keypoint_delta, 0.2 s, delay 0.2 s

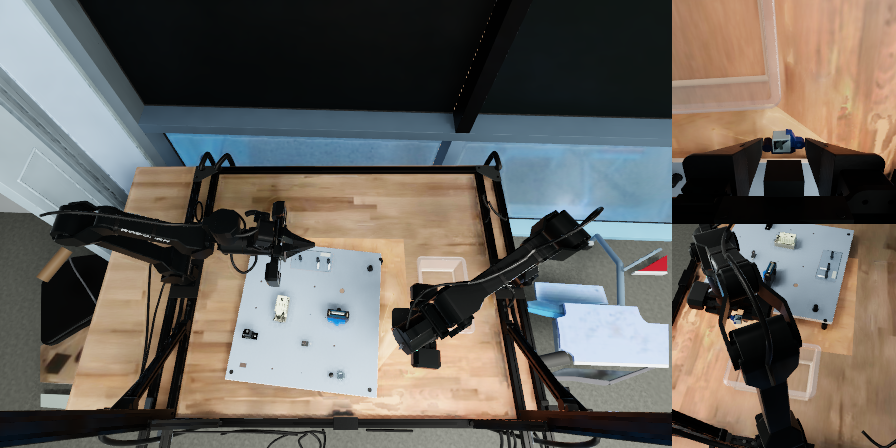R 190 940 169, -14 99 1, -8 0 -100, 41. Camera 1036, -1 90 44, 100 1 0

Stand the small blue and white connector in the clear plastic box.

R549497541495500457502500539
